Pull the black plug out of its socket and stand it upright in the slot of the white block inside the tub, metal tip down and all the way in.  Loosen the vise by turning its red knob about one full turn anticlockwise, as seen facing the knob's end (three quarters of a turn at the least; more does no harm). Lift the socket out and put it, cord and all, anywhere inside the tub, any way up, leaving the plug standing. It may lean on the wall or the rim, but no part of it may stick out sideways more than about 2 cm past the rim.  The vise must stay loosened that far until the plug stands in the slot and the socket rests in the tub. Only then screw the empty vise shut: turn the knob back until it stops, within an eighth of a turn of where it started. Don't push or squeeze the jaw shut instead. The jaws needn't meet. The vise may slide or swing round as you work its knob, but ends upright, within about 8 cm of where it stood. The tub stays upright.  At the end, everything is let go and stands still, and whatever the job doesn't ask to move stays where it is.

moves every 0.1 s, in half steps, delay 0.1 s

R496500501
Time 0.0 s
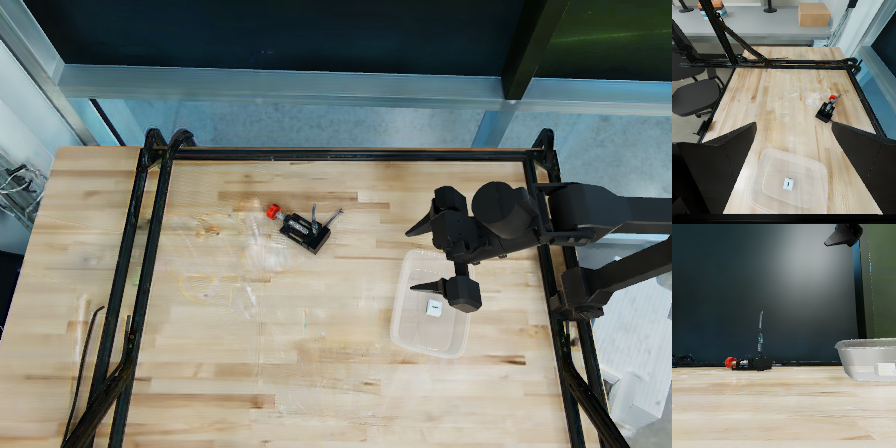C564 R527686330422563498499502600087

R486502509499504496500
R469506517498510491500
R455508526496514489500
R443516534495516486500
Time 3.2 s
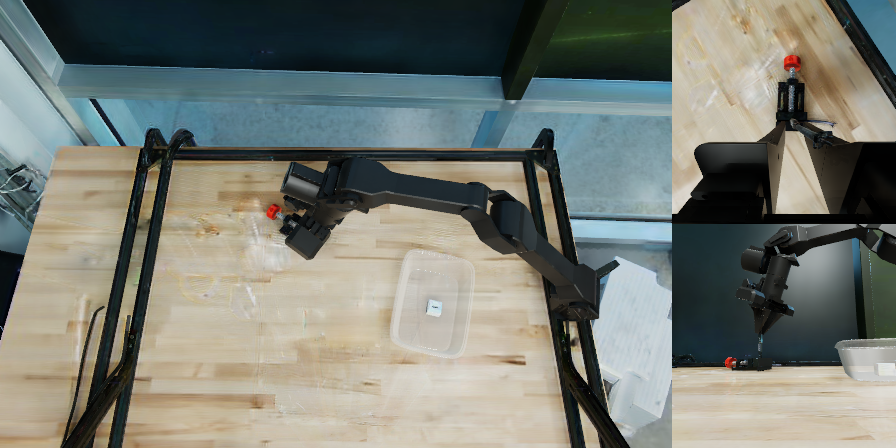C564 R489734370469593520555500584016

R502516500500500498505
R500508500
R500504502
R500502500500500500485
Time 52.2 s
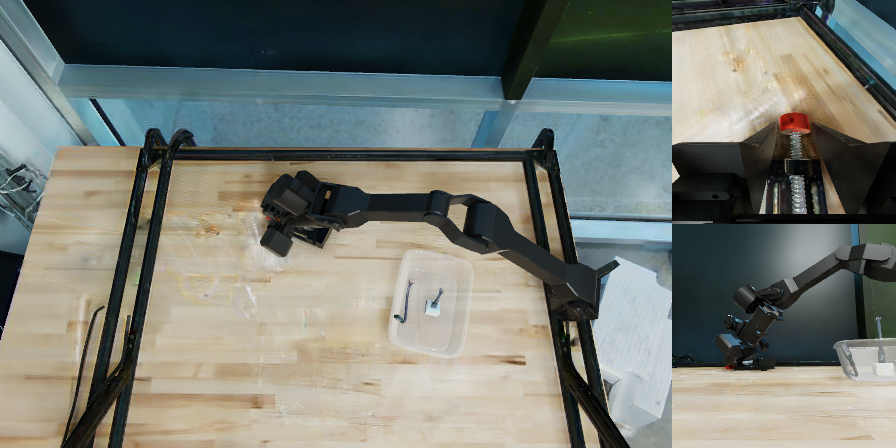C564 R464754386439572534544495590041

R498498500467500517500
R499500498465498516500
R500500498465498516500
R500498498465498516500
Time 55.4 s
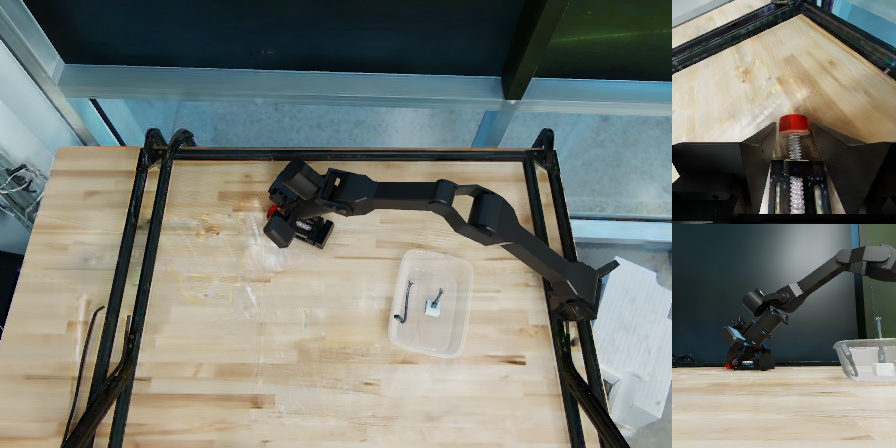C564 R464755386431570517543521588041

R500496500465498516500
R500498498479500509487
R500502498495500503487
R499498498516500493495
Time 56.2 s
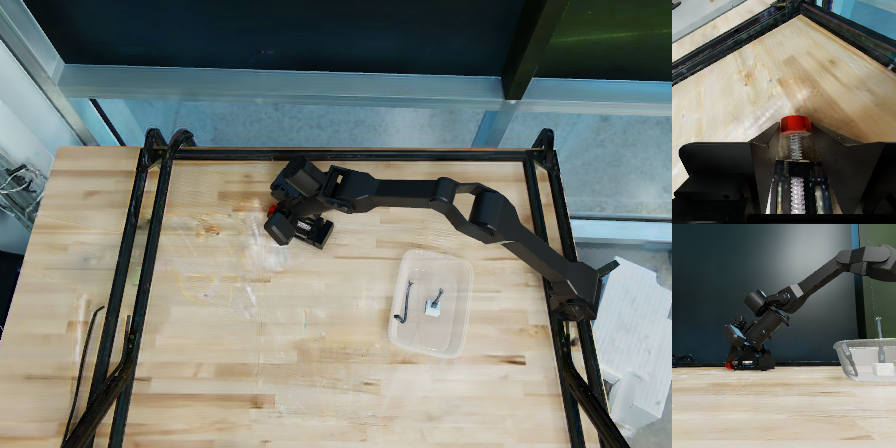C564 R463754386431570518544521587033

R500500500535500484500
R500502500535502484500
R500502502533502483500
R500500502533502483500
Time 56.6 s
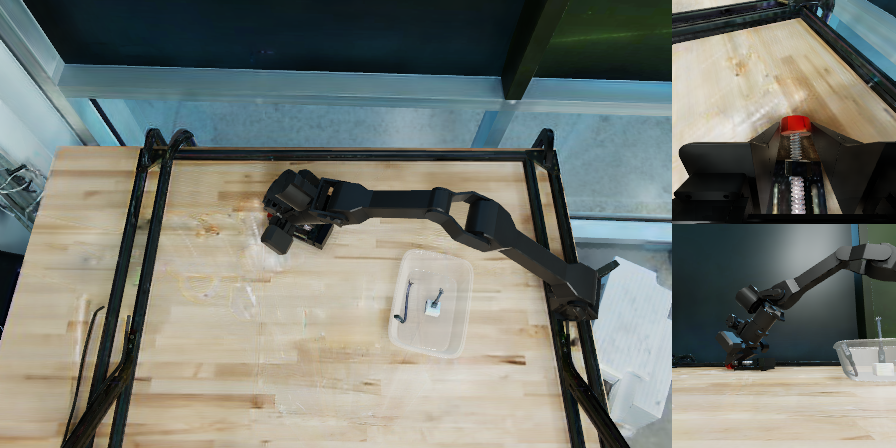C564 R464754386439572534544495590033

R500500500535502484500
R502500500535502484500
R502502500535500484500
R500500500519500490514
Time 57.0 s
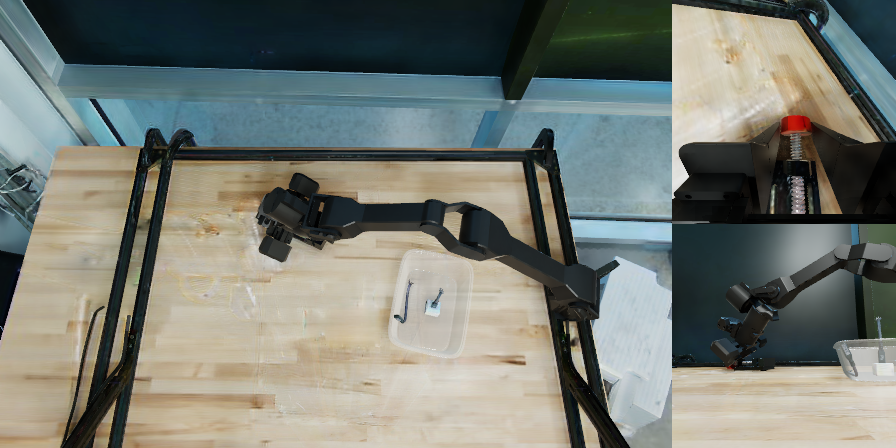C564 R464753387447568551542469585033

R500500502505500497510
R498500501498500501506
R500500500500500500495
R500500500500500500506
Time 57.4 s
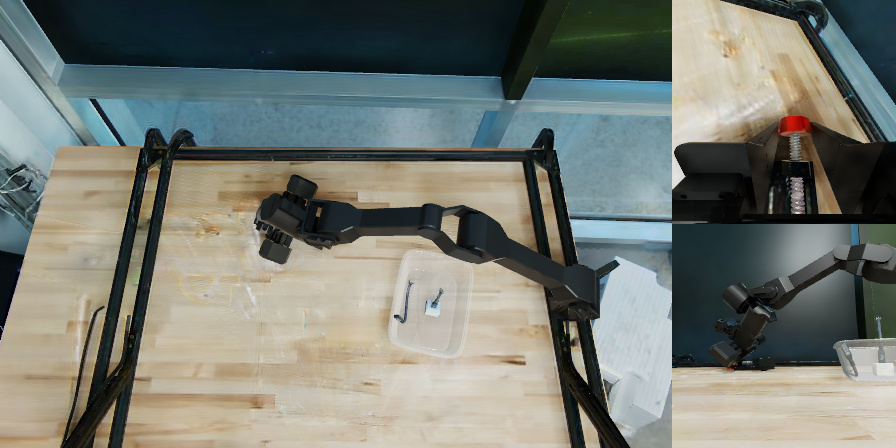C564 R464753387449567554541463584040

hold
hold
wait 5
R500500498486500507500
R500498498474500514500
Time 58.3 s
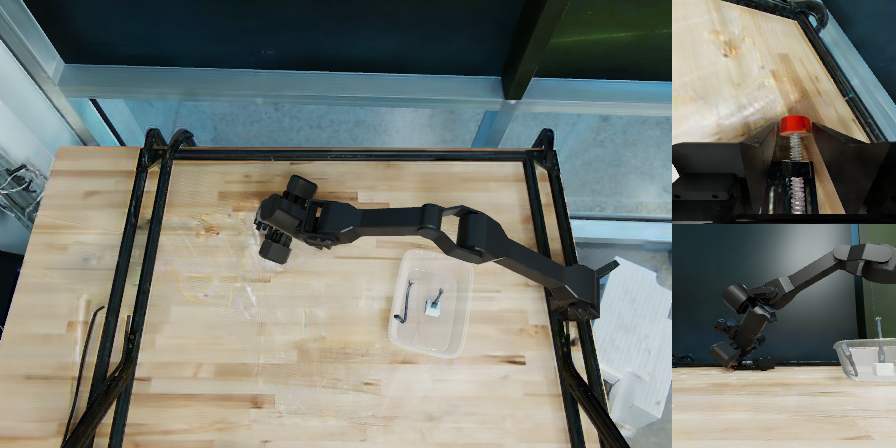C564 R464753387449567553541464584041

R500498498465498516500
R500498500465498516500
R499498498467498517500
R500502498467498517500
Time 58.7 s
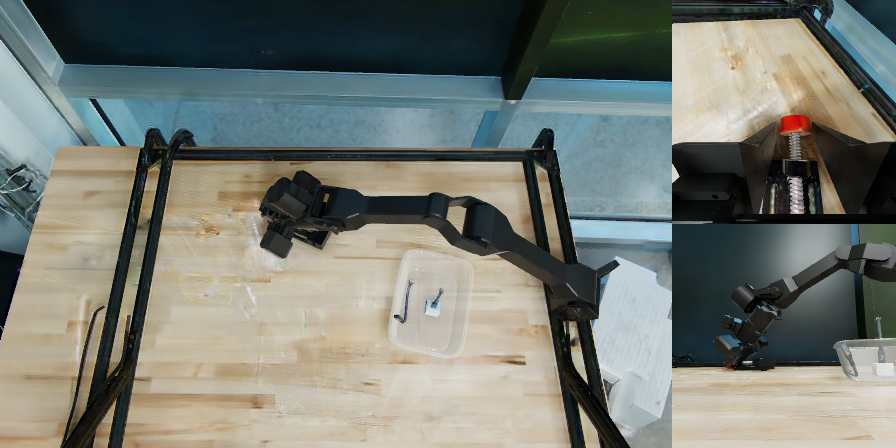C564 R464754387441572538543489589041

R500500498465498516500
R499498498465498516500
R499500498465500516500
R499498498467500517500
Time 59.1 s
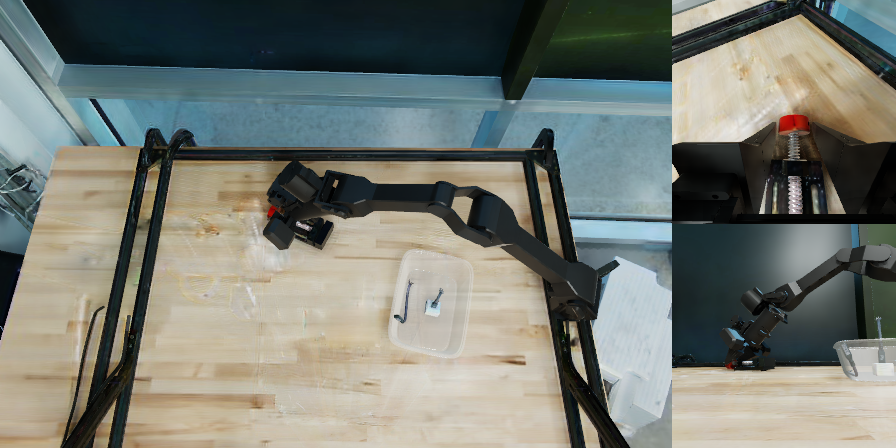C564 R464754386433571521544515589041

R500500498465498516500
R500498498465498516500
R500500498481498510487
R500500498495500503487
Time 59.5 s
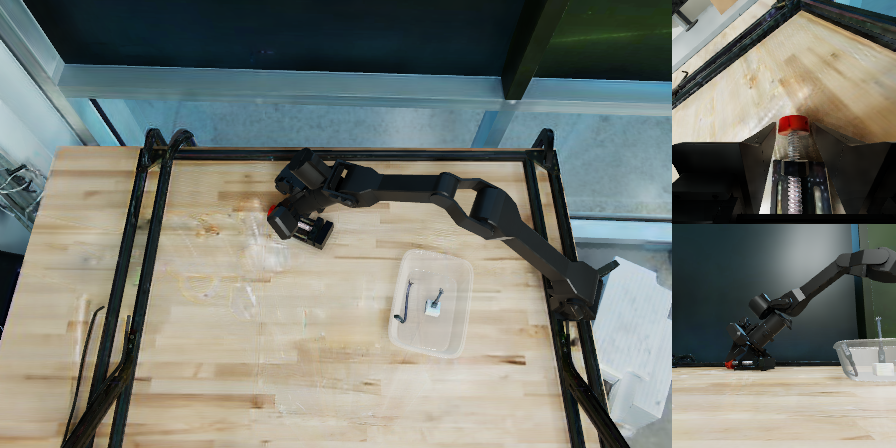C564 R464755386425566506541540582037

R499500498514500491495
R502502500528502486500
R500500498535500484500
R500502498535500484500
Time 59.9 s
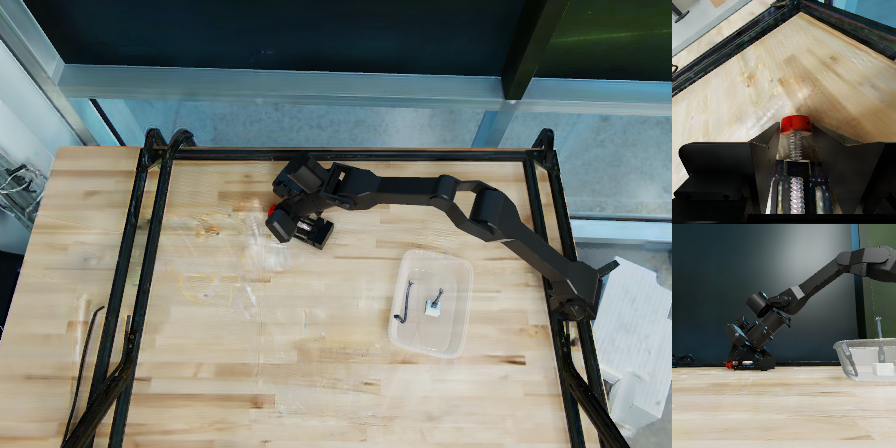C564 R464754386429569513543528586033

R499500498533500483506
R500500502533502483500
R500498500535502484500
R502500500535502484500
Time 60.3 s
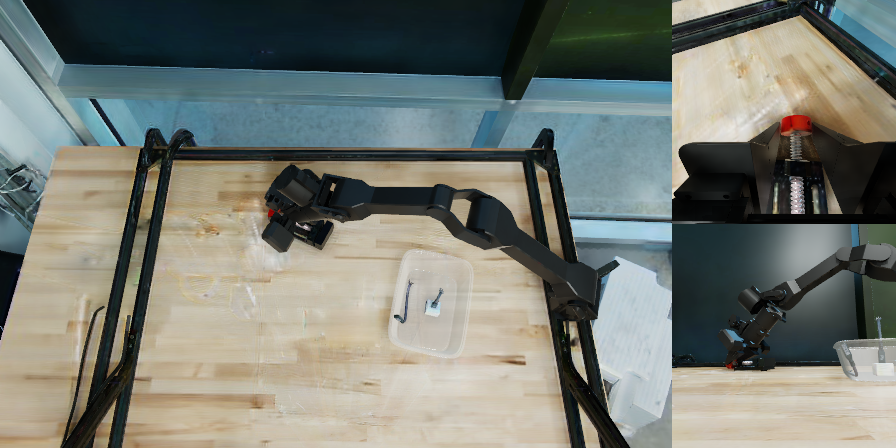C564 R464754386438572532544498590033

R500500500535500484500
R498498500535500484500
R500502500533502483500
R501500502533502483500
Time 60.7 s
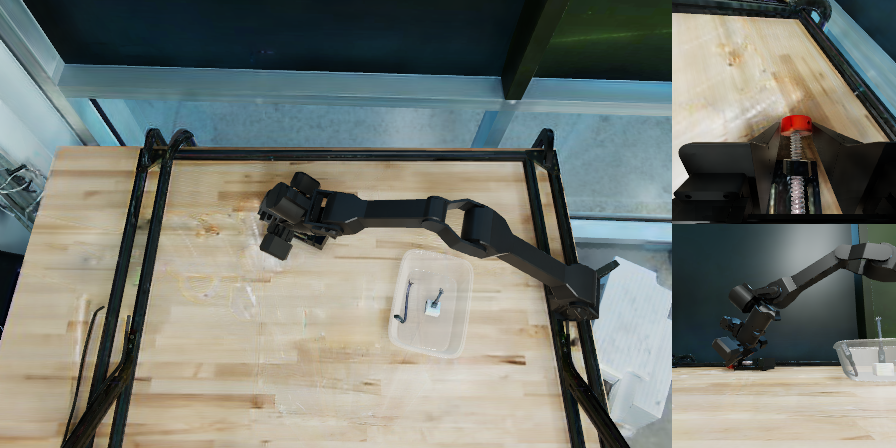C564 R464753387445570547542475587033

R500500500519502490514
R500500498505500497510
R500500500486500509506
R502502500472498514495
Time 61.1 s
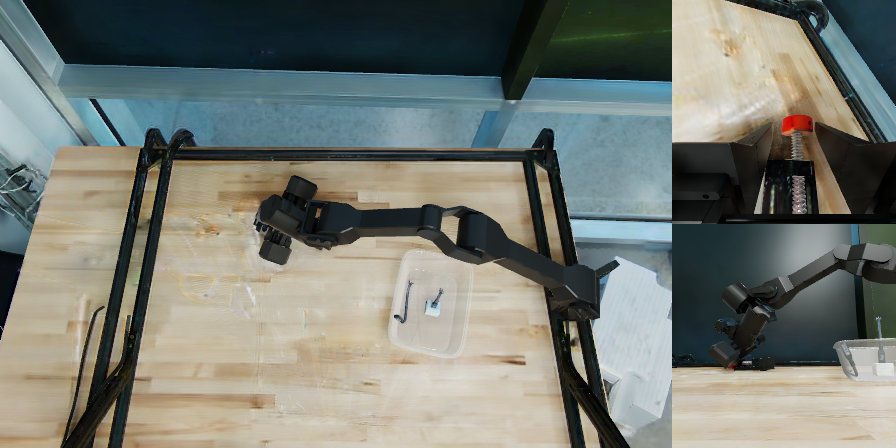C564 R464753387449567554541464584042

R498500500467498517506
R498498500465498516500
R499498498465500516500
R500498498465500516500
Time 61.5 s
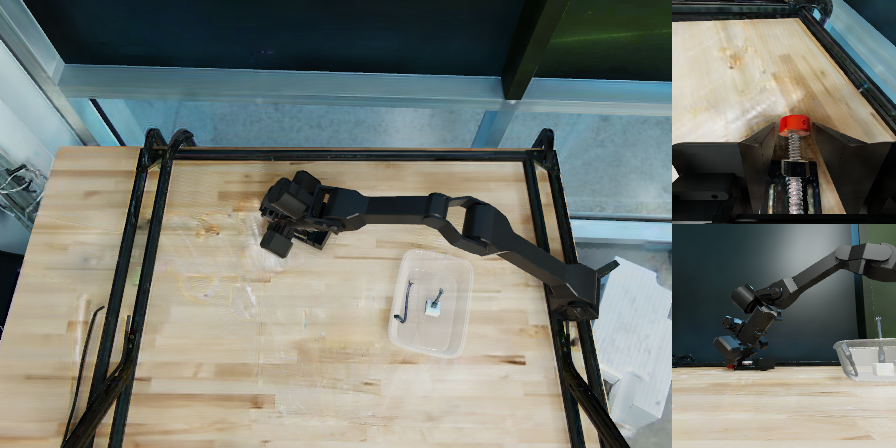C564 R464754387441572538543488589041

R500502498467498517500
R500498498467498517500
R500498498465498516500
R500498498465500516500
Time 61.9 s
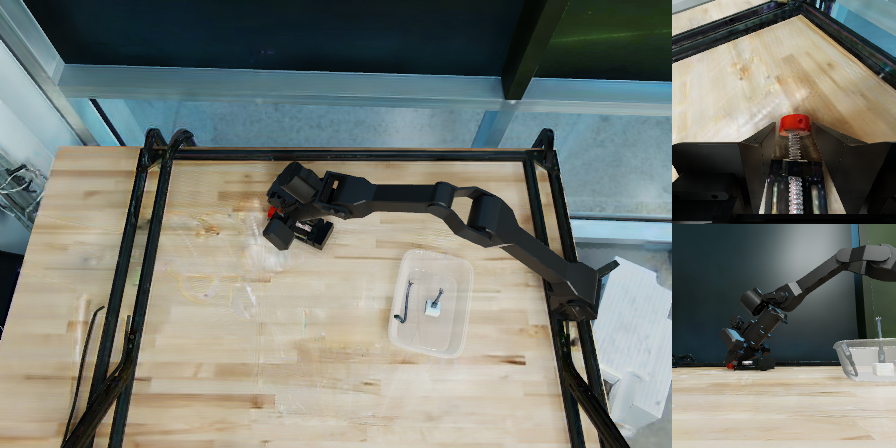C564 R464754386433571521544515589041

R499498498465498516500
R500500498467498517500
R500500498481498510486
R500502500495500503486
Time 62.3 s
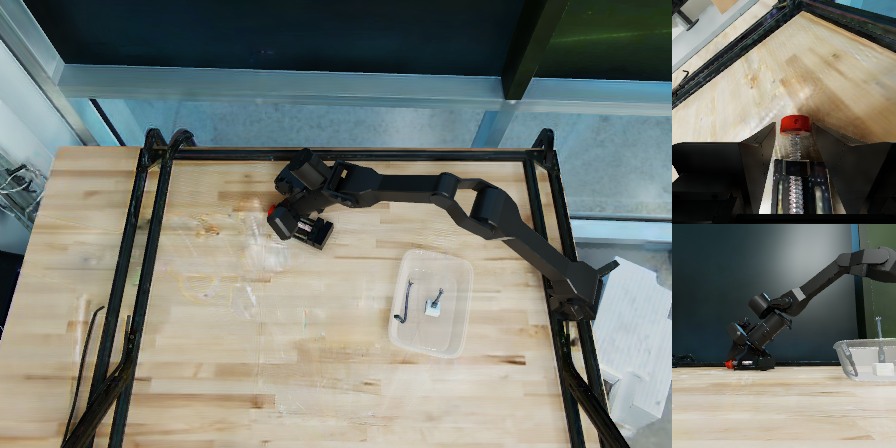C564 R463755385425566506541539582038

R499500498514500493495
R500500500528502486500
R500498500535502484500
R500500498535500484500
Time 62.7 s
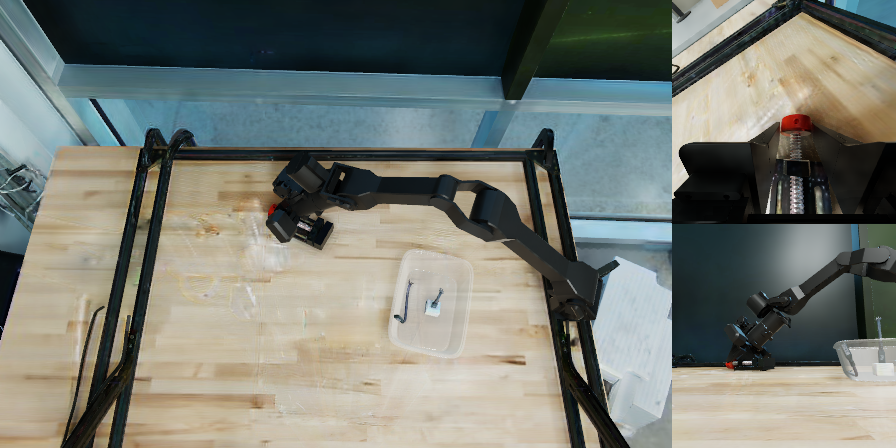C564 R464754386429569513543528586033

R500500500533502483506
R500500502535502484500
R500500500535502484500
R500498500535502484500
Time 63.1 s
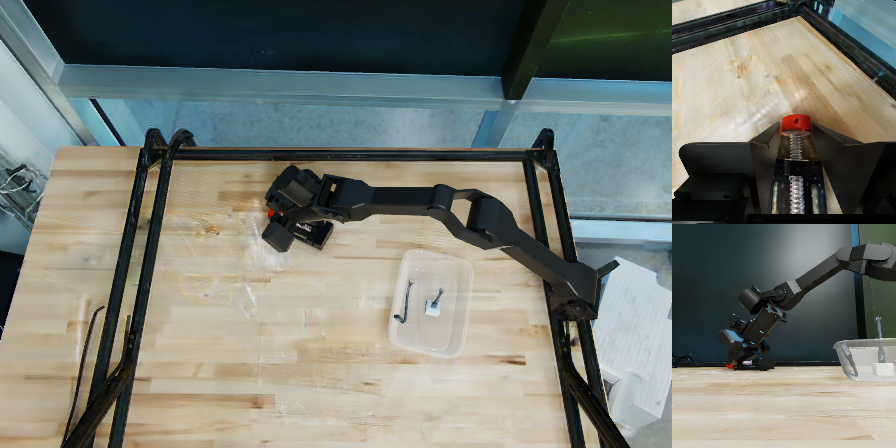C564 R464754386437572530544502590033

R500498500533502483500
R500500500533500483500
R500500500535500484500
R500500500535502484500
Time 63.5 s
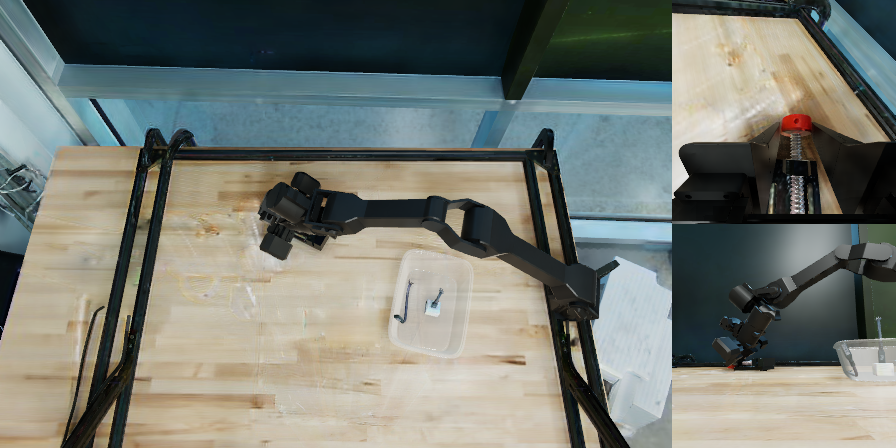C564 R464753387445570546543476587033

R500500500519502490514
R500500500505500497510
R500500500498500501506
R500500500500500500495
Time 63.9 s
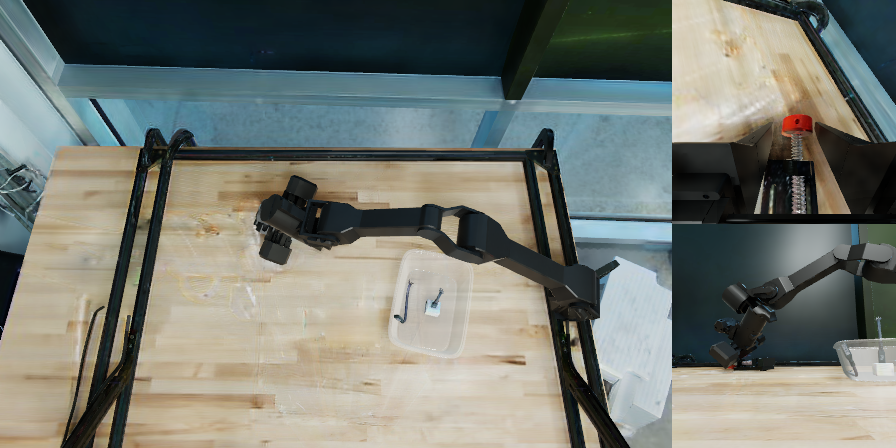C564 R464753387449567554541463584036

R500500500500500500506
hold
hold
hold
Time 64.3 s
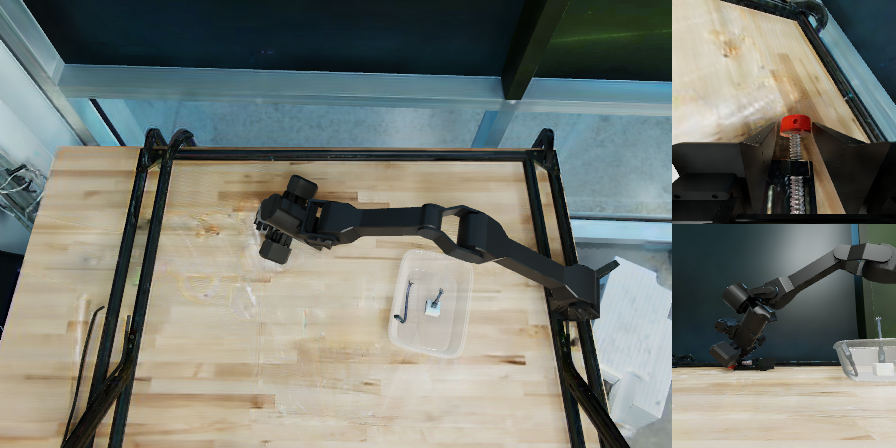C564 R464753387449567554541463584041

hold
R503502497486500507500
R505500495474498514500
R503498497467498517500
R500498498465498516500
R500496500465500516500
